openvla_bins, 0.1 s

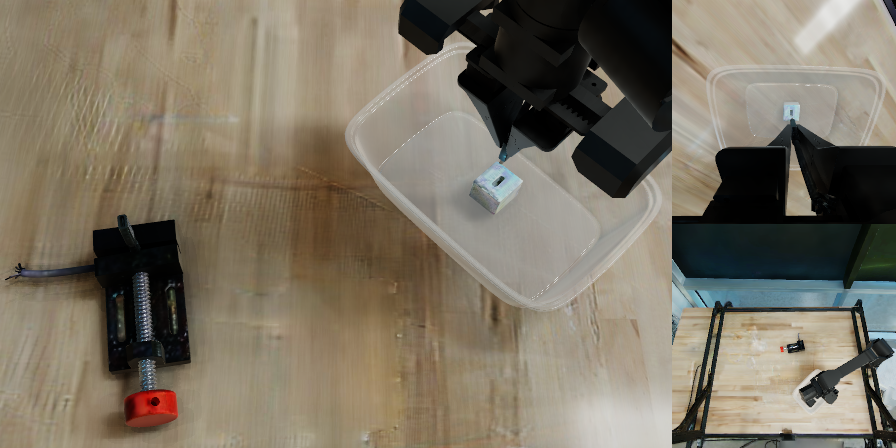R 123 -61 571, -1 47 88, 70 64 -33, 4. Camera 556, 1 -47 -88

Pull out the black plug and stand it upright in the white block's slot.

128 129 130 128 128 128 0
